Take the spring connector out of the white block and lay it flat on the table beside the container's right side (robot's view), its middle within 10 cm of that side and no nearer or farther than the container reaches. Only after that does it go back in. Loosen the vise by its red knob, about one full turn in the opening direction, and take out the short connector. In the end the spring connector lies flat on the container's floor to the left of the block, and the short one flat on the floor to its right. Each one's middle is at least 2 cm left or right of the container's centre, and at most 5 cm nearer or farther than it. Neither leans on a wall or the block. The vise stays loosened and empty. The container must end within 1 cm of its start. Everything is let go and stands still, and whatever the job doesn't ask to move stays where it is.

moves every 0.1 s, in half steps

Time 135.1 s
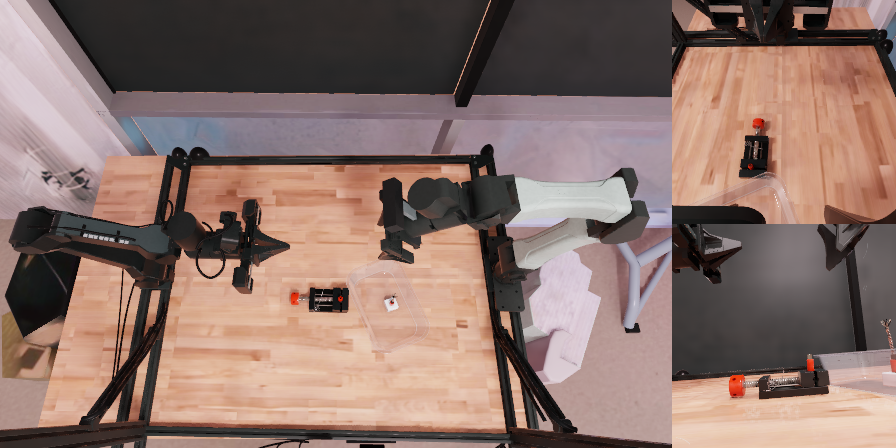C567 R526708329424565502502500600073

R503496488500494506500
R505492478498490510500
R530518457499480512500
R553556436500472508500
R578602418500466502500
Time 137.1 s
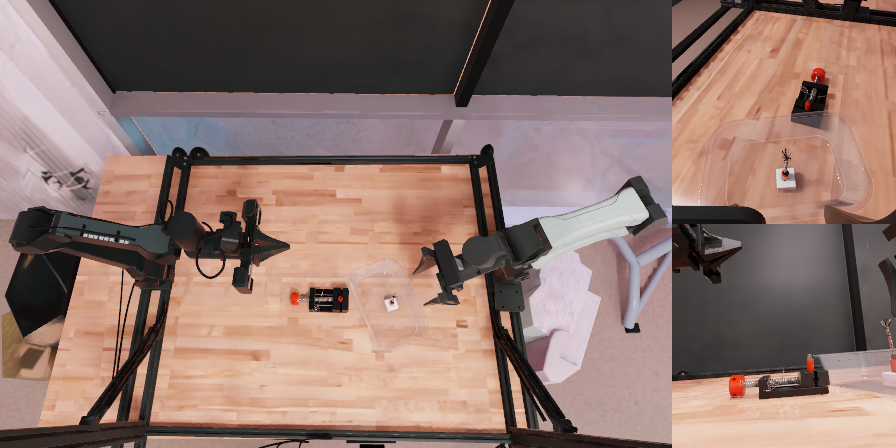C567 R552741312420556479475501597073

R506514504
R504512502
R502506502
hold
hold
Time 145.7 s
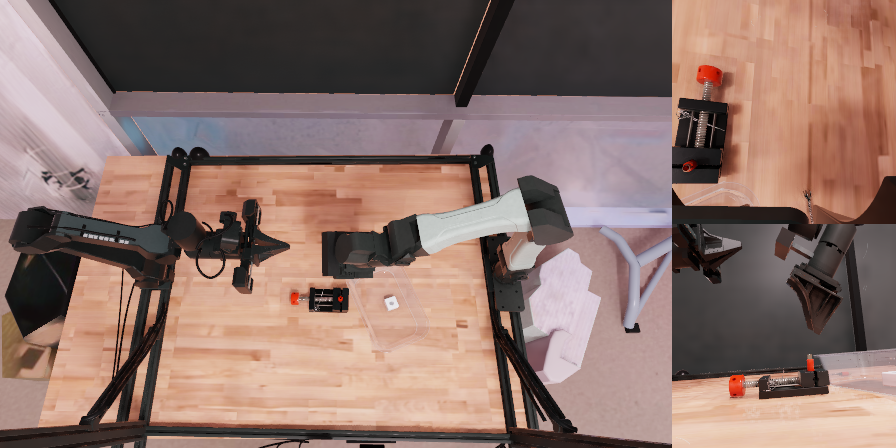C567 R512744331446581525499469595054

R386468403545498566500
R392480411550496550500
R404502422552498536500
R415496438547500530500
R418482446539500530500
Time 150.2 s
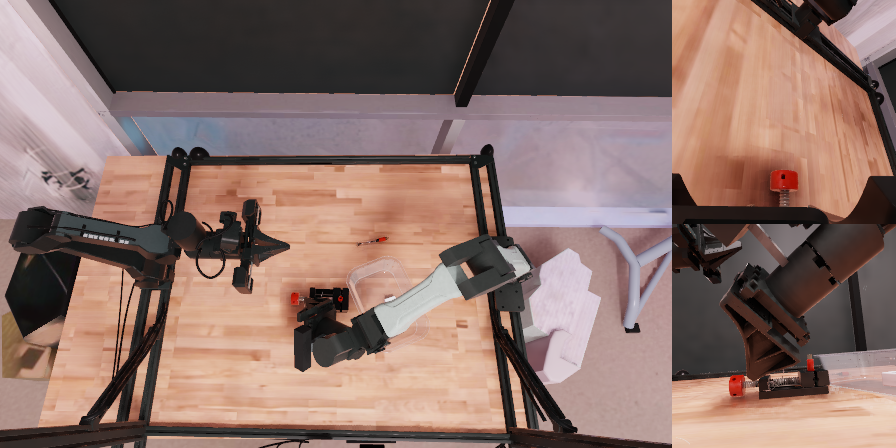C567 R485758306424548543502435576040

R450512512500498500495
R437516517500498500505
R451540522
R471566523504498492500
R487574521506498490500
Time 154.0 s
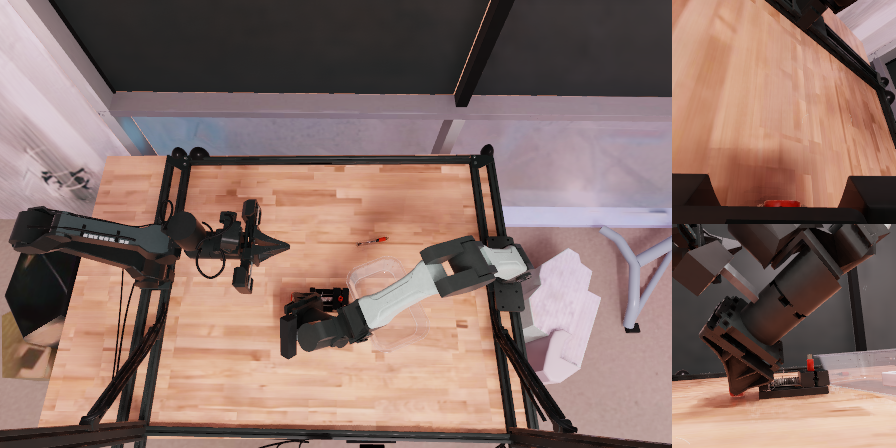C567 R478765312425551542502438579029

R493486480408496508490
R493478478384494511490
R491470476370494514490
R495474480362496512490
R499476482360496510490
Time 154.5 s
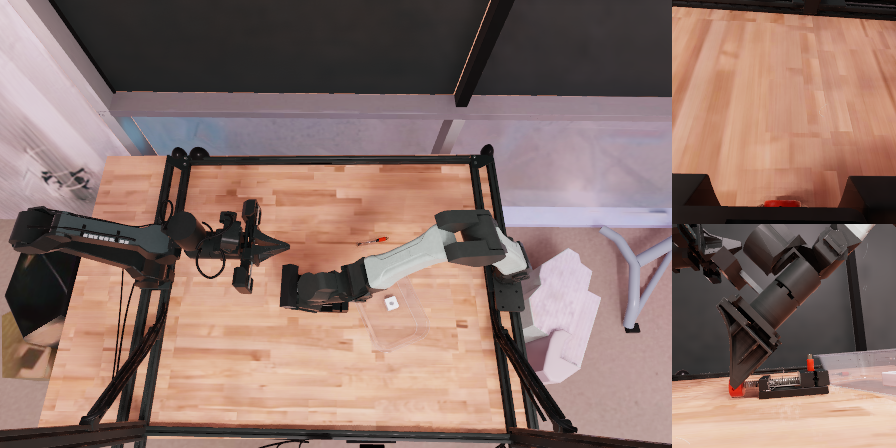C567 R477765313424565502504501600029

R501480486364498510490
R506482492370500508490
R506486496384502507490
R506488500394504505490
R504494506422506503490
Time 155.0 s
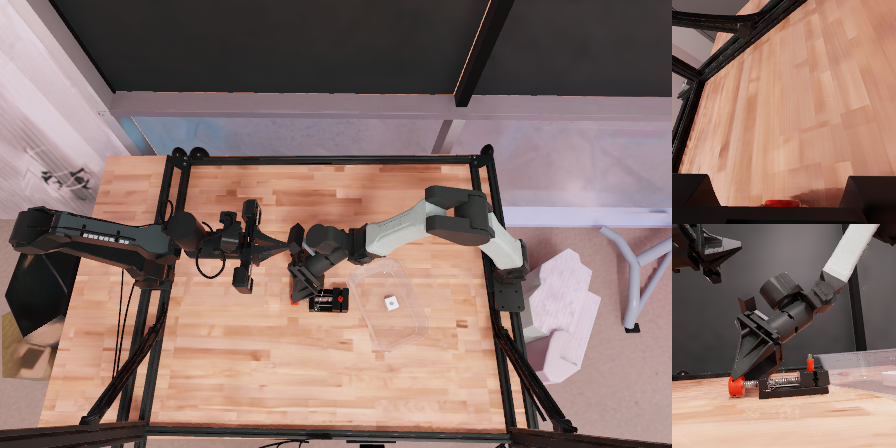C567 R477765313422549461504566575029

R500498510446508502490
R500498510468510501490
R500498510480510501490
R499500512488510499514
R497502514490510496512
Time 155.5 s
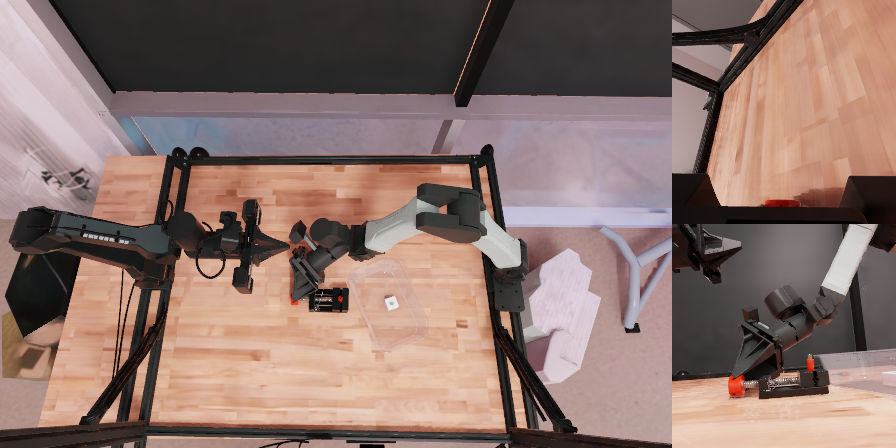C567 R477765313421542456504576564035

R497500522510510498515
R497498526532510497500
R503494530568510493500
R508486538600512490500
R511482534626512486500
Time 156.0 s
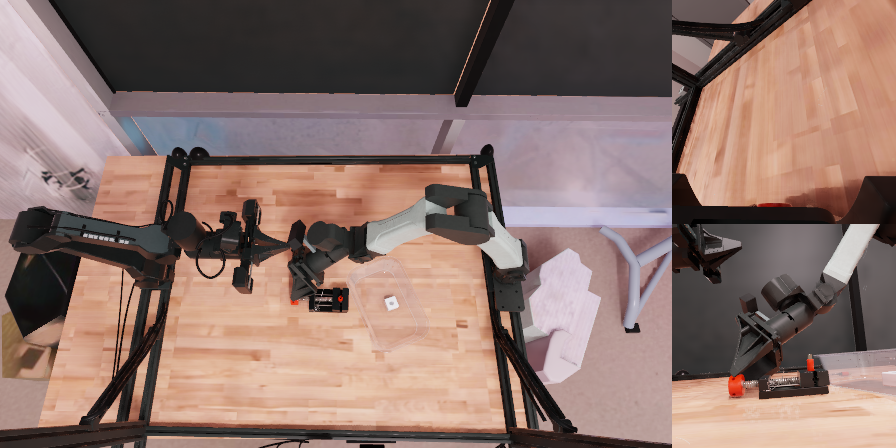C567 R477765315420552470505556583042

R517480525639508484500
R521482517645508482500
R527488523647510480500
R521486525640514486500
R511484520630514492500
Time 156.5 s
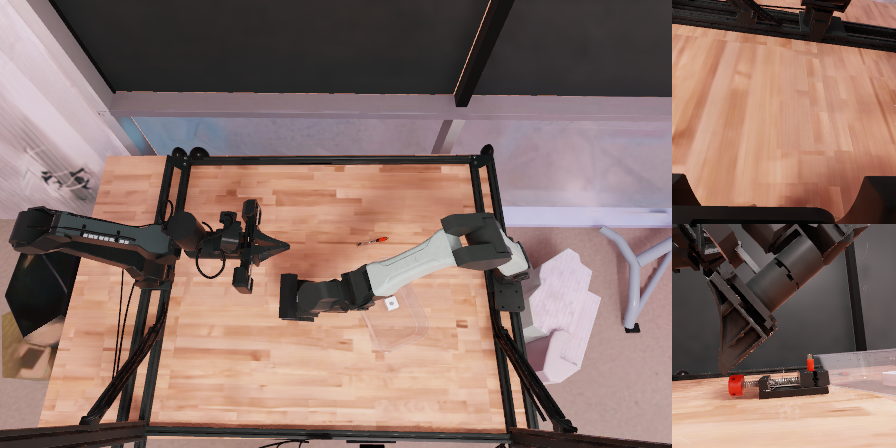C567 R475758308420558514502479598042

R511512530612516491500
R518534539595516486500
R520540551569514487500
R514532555548512492500
R506512544524510499500
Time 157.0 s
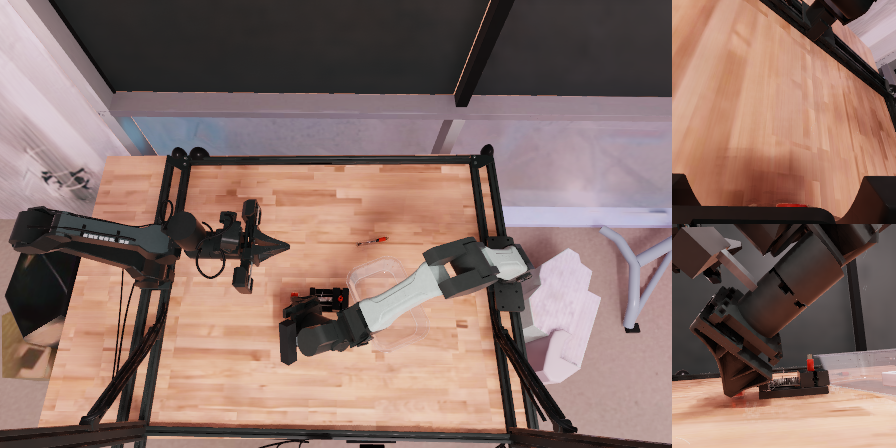C567 R477764308423551540499438578042

R503506532508508502500
R505510526504508502500
R507512524504506500500
R509514520504506500500
R511514518506506498500
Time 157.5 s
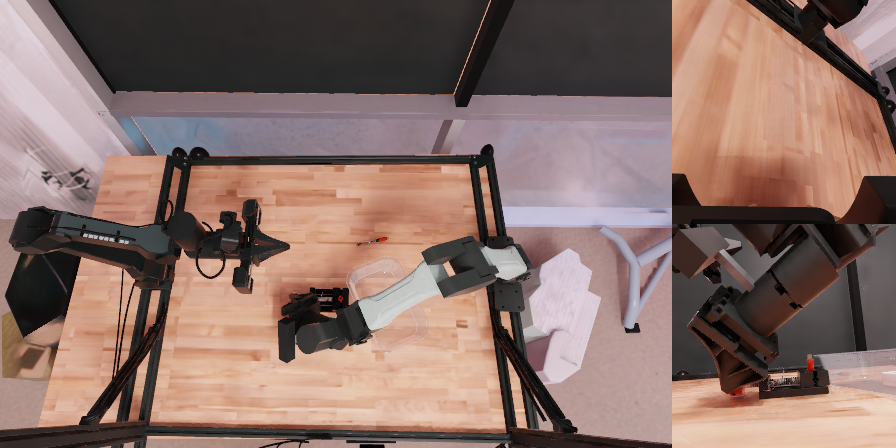C567 R475763310423549541501437578042

R513516517506506498500
R513516517506506498500
R513516517506506496500
R511516516504504496500
R507512512
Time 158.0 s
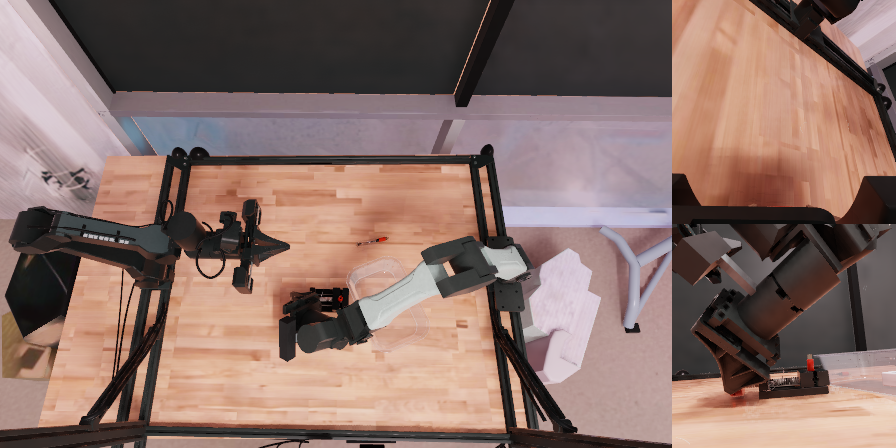C567 R476764311424548543503436577042

R506510506
R504508502
R502504498
hold
hold
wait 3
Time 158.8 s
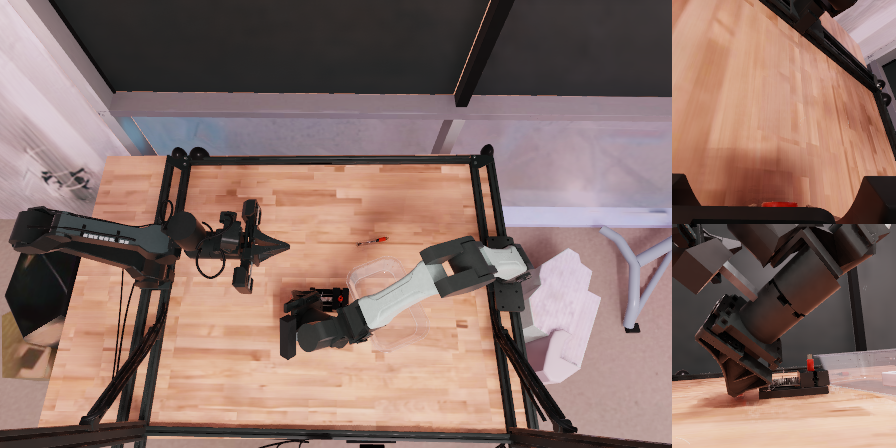C567 R477765312424549544503435576042

R500502496500498498460
R502504492498498498460
R502504492482498499471
R502504490466498499472
R497496484436496503472
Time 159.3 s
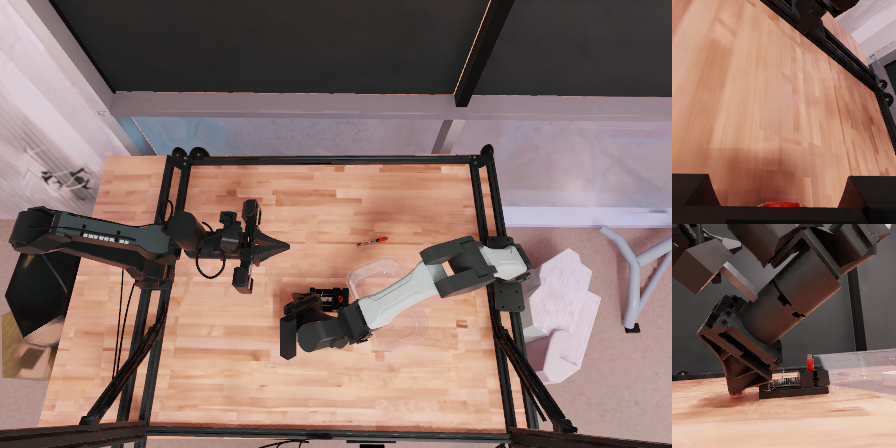C567 R477765312424550542503438578029

R495488480408496506473
R493480478380496507490
R493474476366496508490
R497476480358496508490
R501478482354494506490
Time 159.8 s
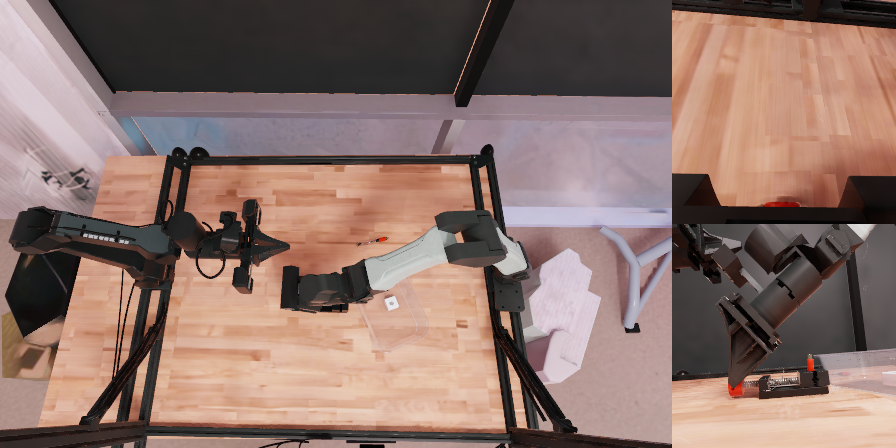C567 R477765313423563504504499600029

R503482486360496506490
R508484490366498504490
R508488494382498503490
R508490498394498501490
R506496502422500499490
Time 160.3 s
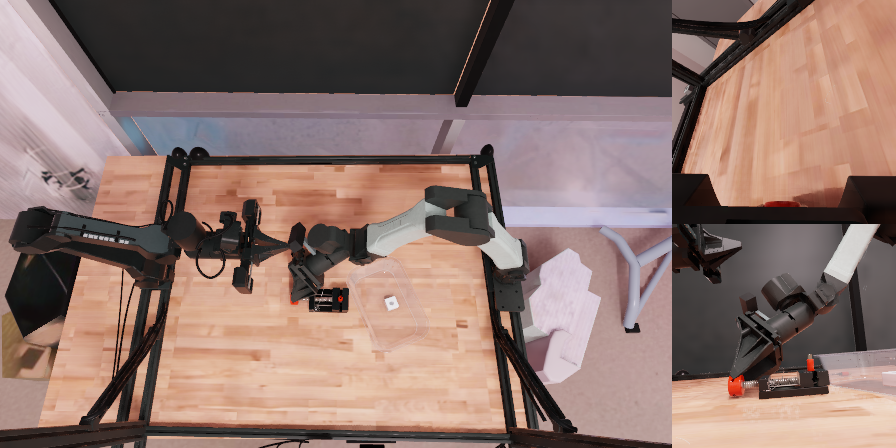C567 R477765313420547462504567574029

R502500506448504498490
R502498504470504497490
R502498504482504497490
R500500506490504496514
R498502510492506494512
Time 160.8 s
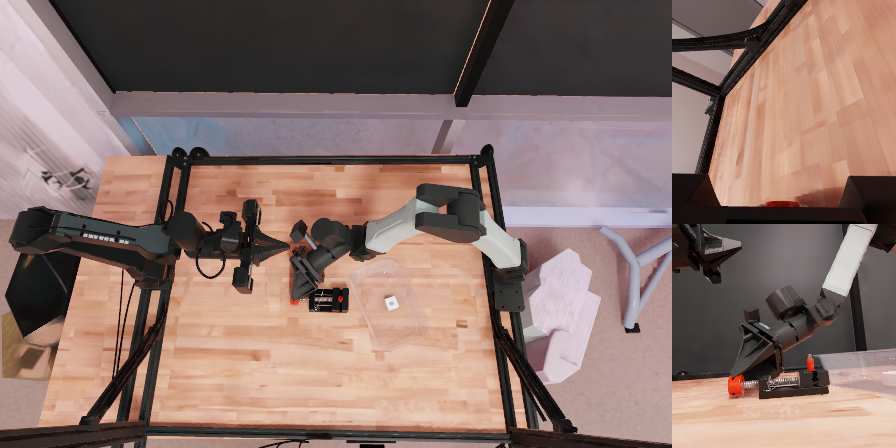C567 R477765314419540456504577564034

R499500518512506493515
R497496524534506495500
R503492528570506491505
R505484534601510486505
R510480538627512482505
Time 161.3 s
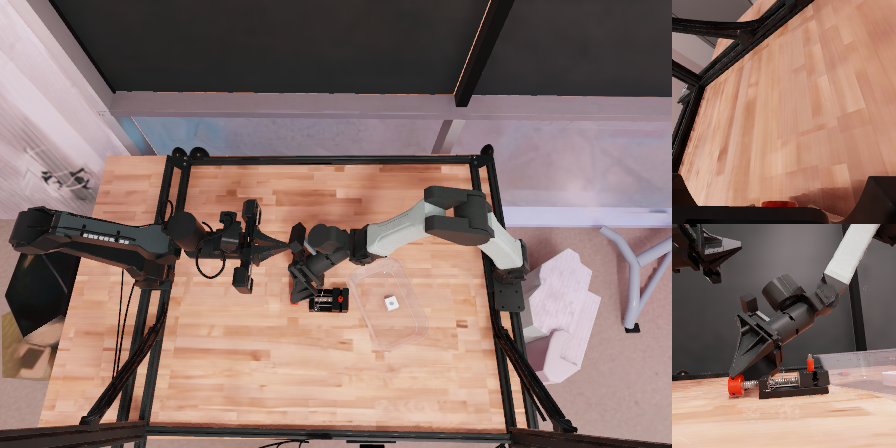C567 R477766314420552469505556583045

R514476535641510482500
R515466521645506484500
R515454517646506486500
R501442514636506494500
R487440513626508500500
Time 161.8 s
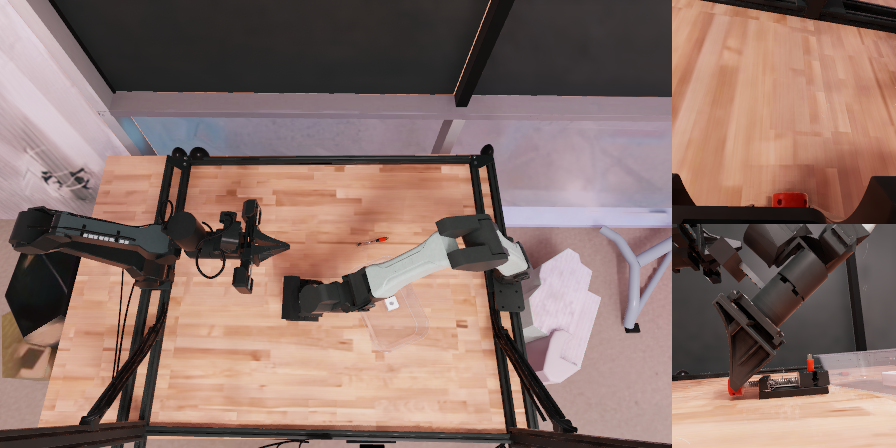C567 R478764310424562518503475597046

R485464513604508501494
R495490516588508496494
R501502530562508495500
R499506532540506498500
R499504532518504499500
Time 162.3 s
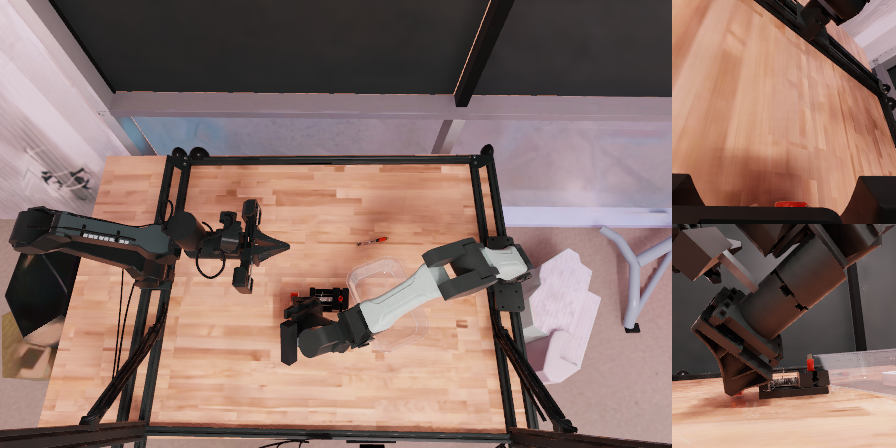C567 R477764309423549542502436577039

R499506526504504498500
R499504518
R499502512
R498500504
hold
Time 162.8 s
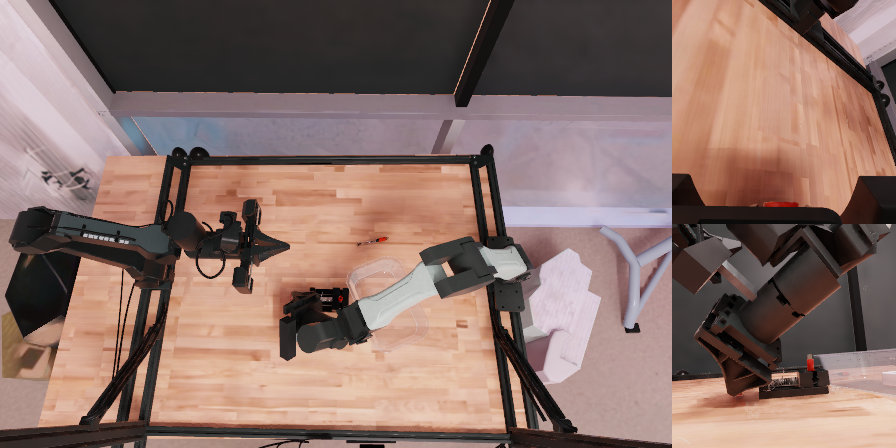C567 R477765312424548544503435576039

hold
R500502498498498498461
R502504496498498498461
R502504494482498499472
R502504492464498498473
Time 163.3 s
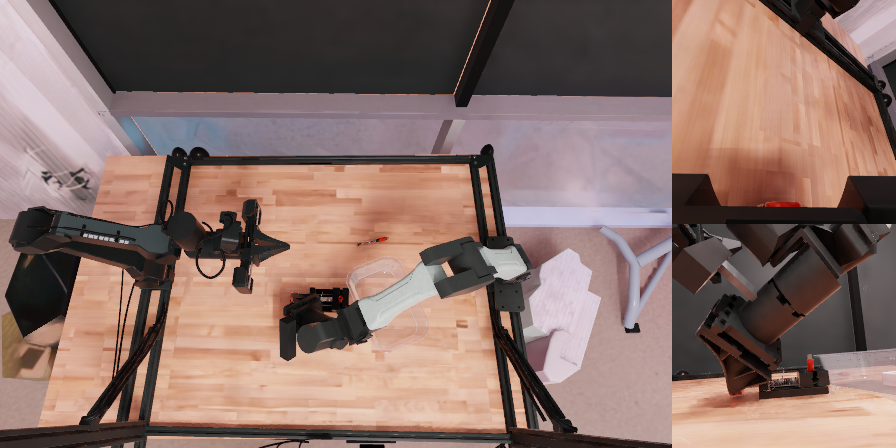C567 R477765312424549544503436576029

R497498486434496503473
R495490482408496506490
R493482480384494509490
R493474478370494510490
R497478480362496508490
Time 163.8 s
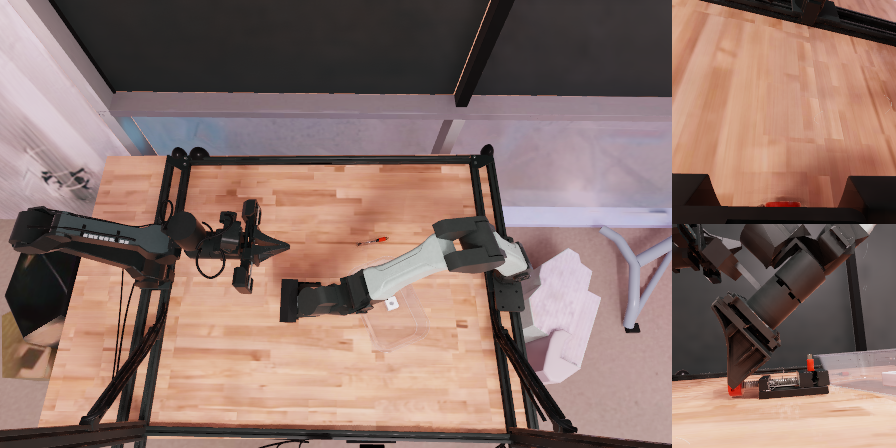C567 R477764312423563513504484599029

R499480482358494506490
R503484486364496506490
R506486490368498506490
R508490494386500505490
R508494498398500502490
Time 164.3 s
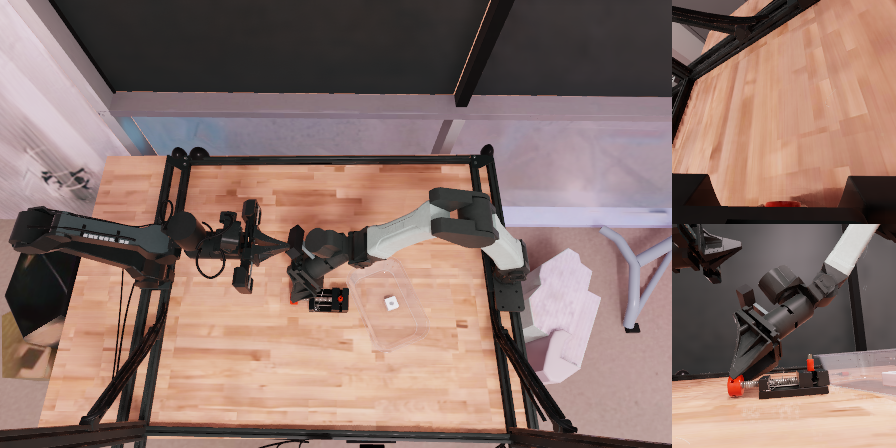C567 R477765314421551467504559581029

R504496500426502501490
R502502504448504500490
R502500504470504499490
R502500504482504499490
R500502506492504496514
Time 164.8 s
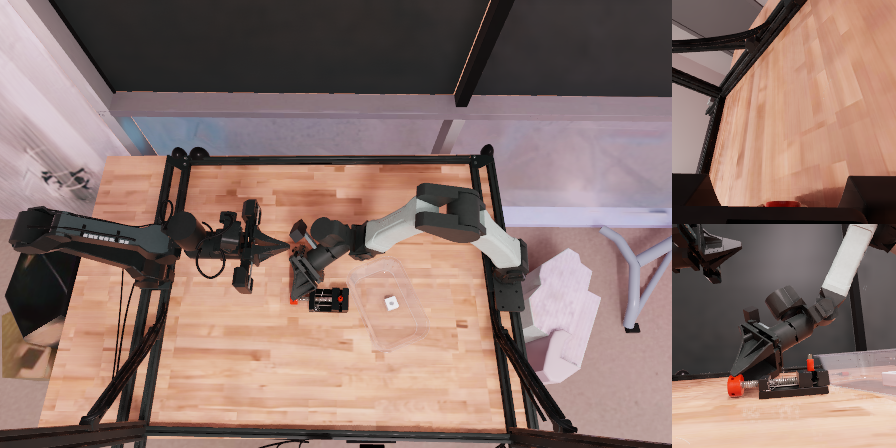C567 R477765314419540456504577564029

R498504508494506496512
R497502516514506495515
R497498520534506495500
R501492524572504491500
R505484532604508487500
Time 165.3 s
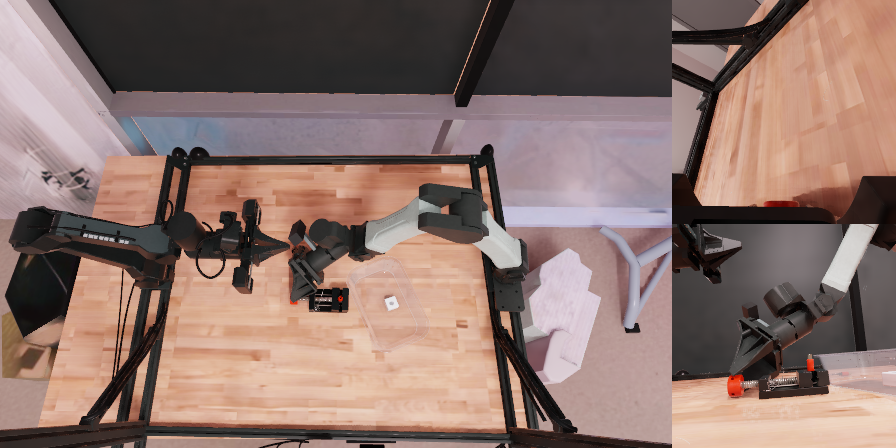C567 R477765314420546462504568574042

R510482536629510484500
R513474531643510484500
R513470521648506486500
R515460517650506487500
R501448516640506496500
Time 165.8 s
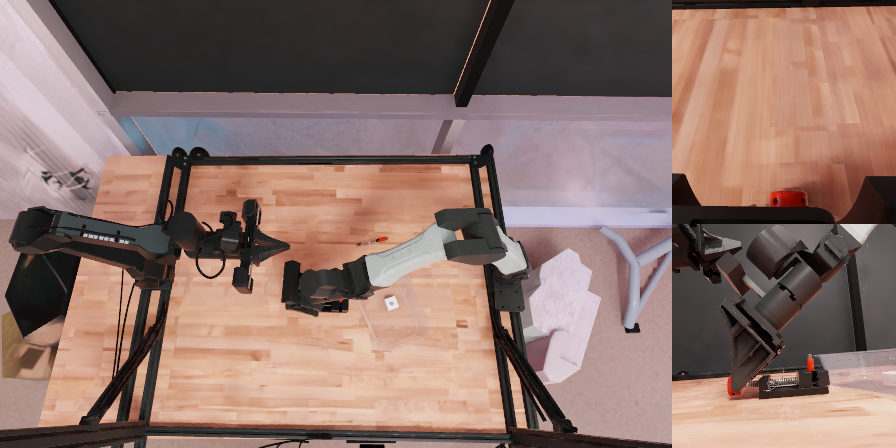C567 R479766311425565509504492600042

R487444513630508502500
R482464509606506503500
R493486514590508498500
R499498530564508497500
R497502534542506500500
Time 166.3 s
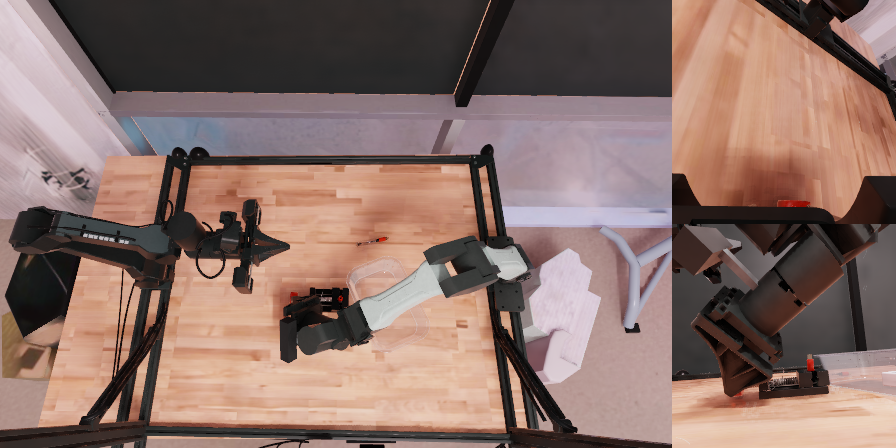C567 R477764309424551540501439579042

R497502530520506501500
R497502520506504502500
R497496512
R496496510
R496496506
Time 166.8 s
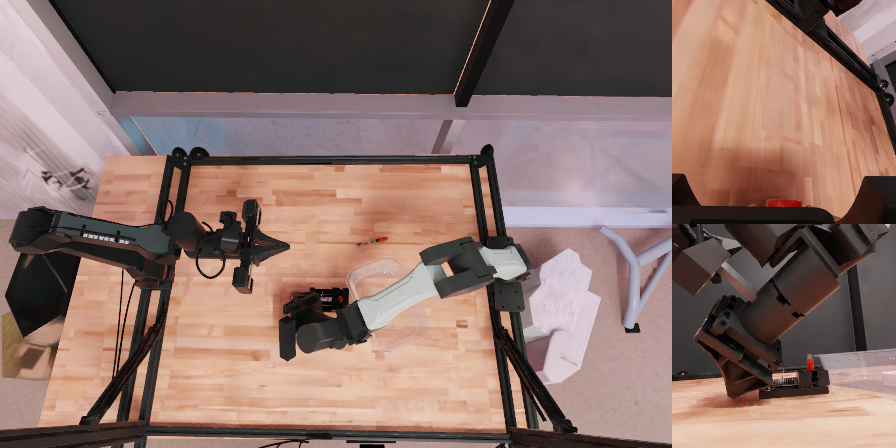C567 R477765312425550544501435576042

R498496502
R498496502
R498496502
R498496500
R498496502
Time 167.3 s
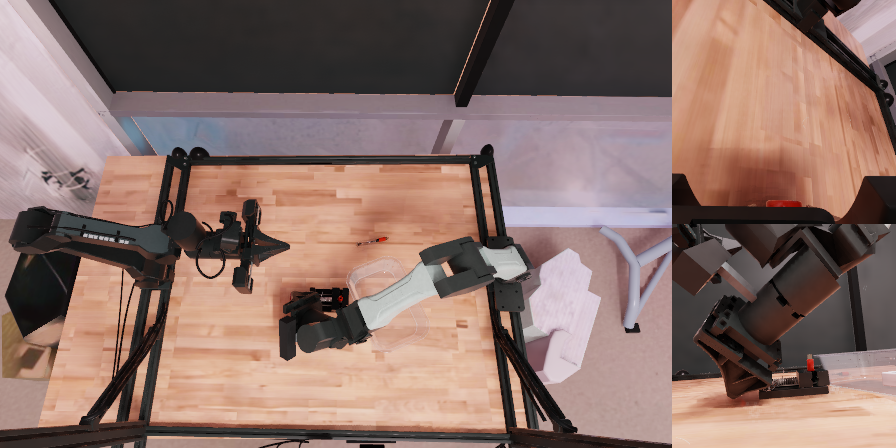C567 R477765312425549544502435576042

R498496502
hold
hold
hold
R500500500500500500460
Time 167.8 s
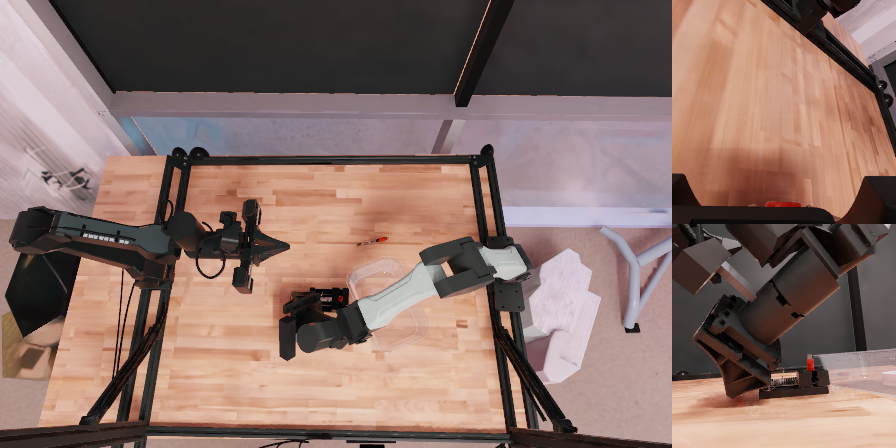C567 R477765312424549544502435576036

R502502498500498498460
R502504492480498499471
R502504490464498498472
R497496484436496503472
R495488480408496506473
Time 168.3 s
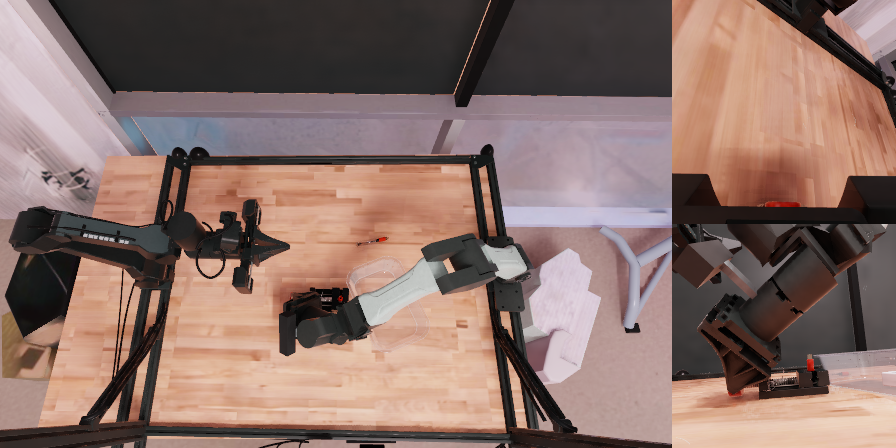C567 R477765312424553538503444583029

R493482478382496509490
R493474476368494508490
R497476478360494506490
R501480480358494506490
R503482486362496506490
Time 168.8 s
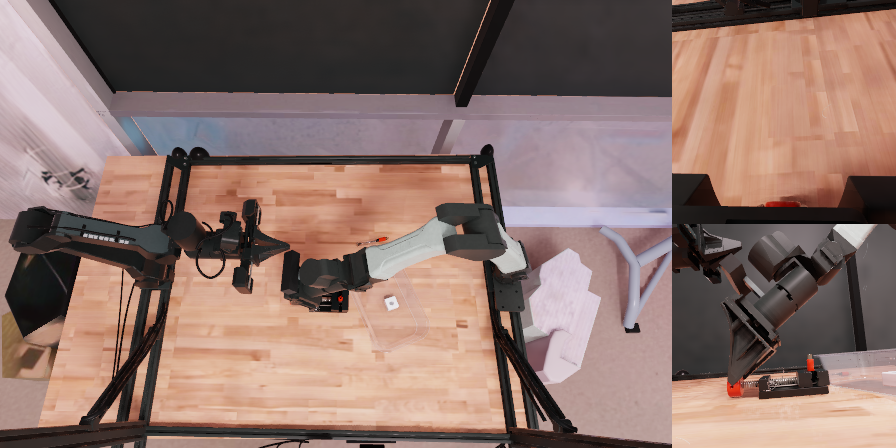C567 R477765313422562492504518598029

R506486490368498504490
R508488494384498501490
R508492498396498501490
R506496500424502499490
R502500504448504498490
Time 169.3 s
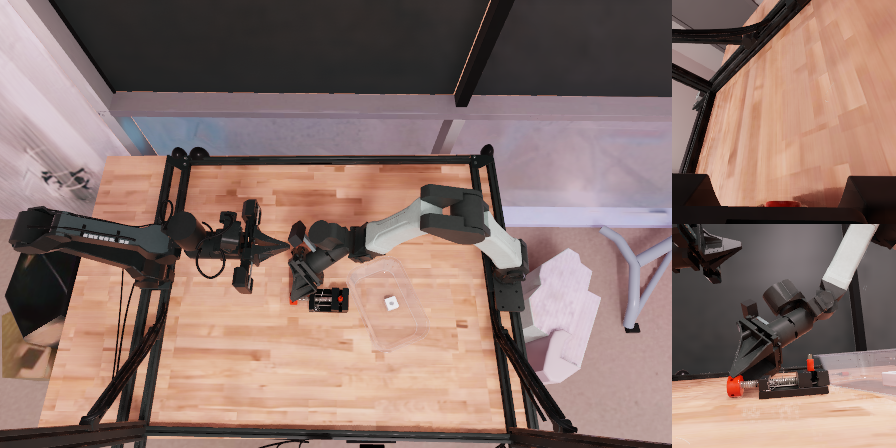C567 R477765314420544459504572570029

R502500504468504497490
R502500504480504497490
R502500504486502497514
R502500506490502494512
R502500504492502494511
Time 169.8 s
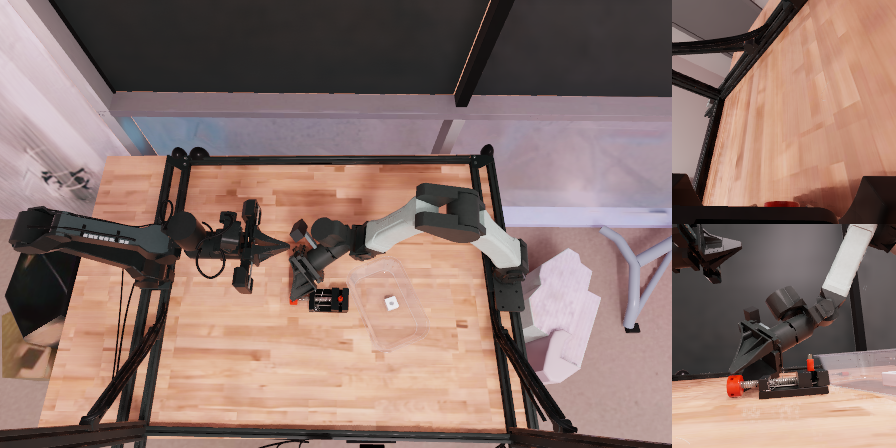C567 R477765315419540458505577563041

R502500502492502496500
R502502494494500496500
R504502490
R502502490
R502502492
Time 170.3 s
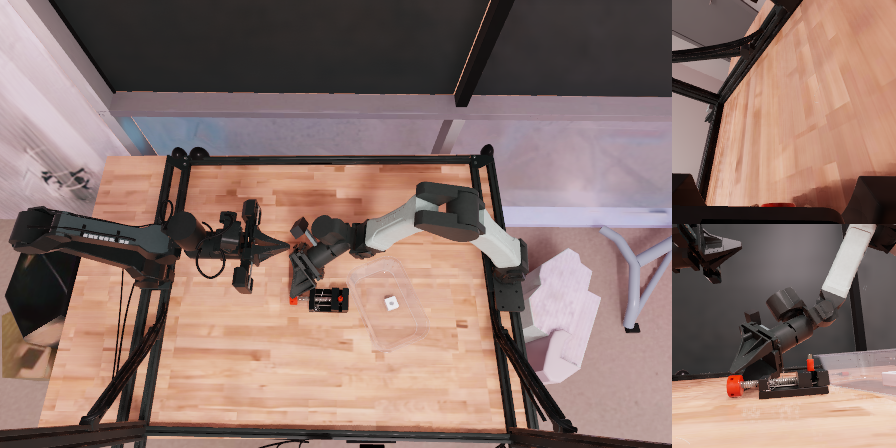C567 R476765316418540458507579561038

R502500492
R502500494
R502498496
hold
R511494514502498498508
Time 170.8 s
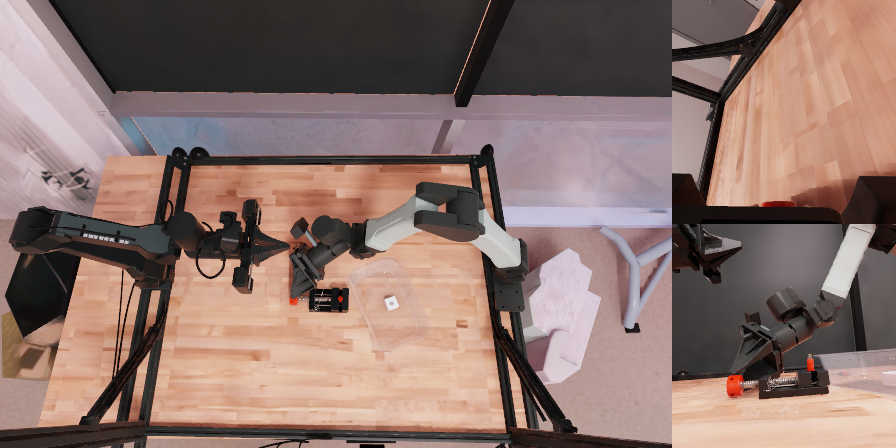C567 R477765315419540457507579561040

R521488527502496496508
R537480522518490495533
R553474524534488493529
R577462515556480492518
R595456510572474489500
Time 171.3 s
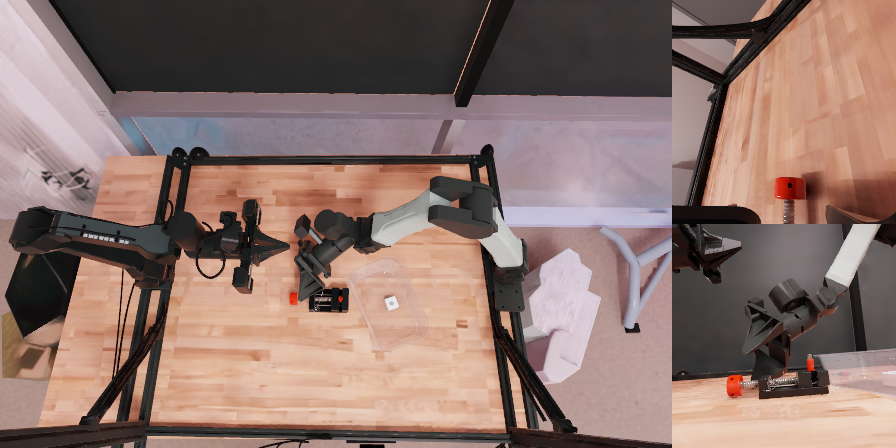C567 R484761316424546454501571570075

R596438504580470492500
R594422500584466498500
R596438494586462498500
R600462500588462494500
R592490508584466492500
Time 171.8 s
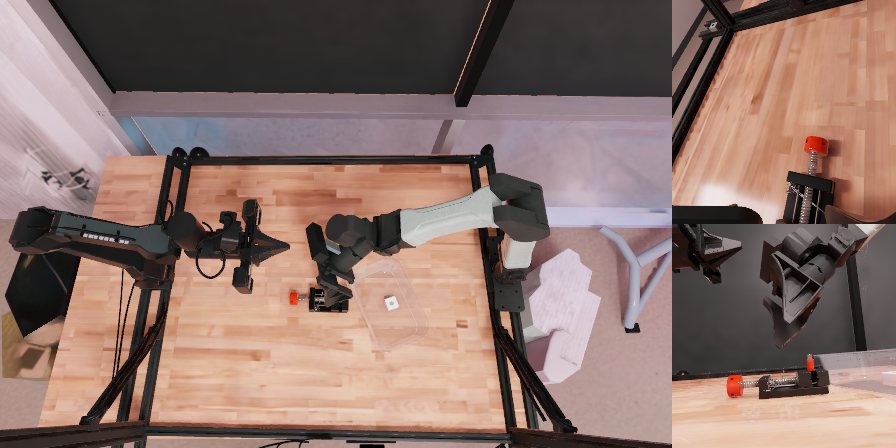C567 R498748312433564461479534592074

R585502514578472493500
R571502519566478495500
R561498521556482498500
R539488520538488502500
R521480517524494505500
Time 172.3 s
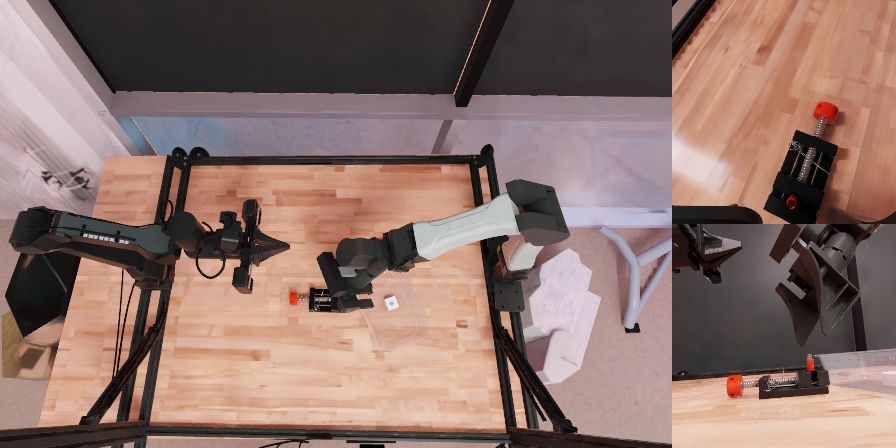C567 R508751310441576472465508593074

R511476518516498507500
R509474516512500507500
R509474514510500506500
R509472512510500506500
R509472512510500506500
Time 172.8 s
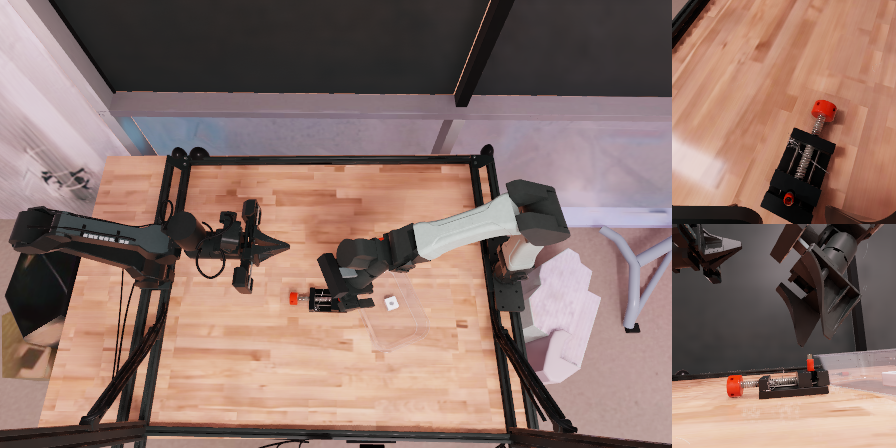C567 R508751311442576473464506593074

R509472512508502506500
R506474510506502506500
R504484506504500504500
R506500504
R506510502
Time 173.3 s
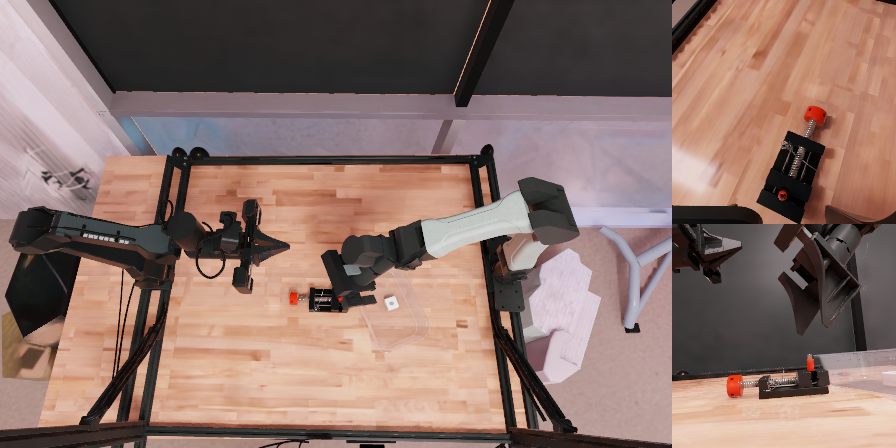C567 R509746312439575476464501593074

R506510500
R502504498
hold
hold
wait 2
R482510495500502502460
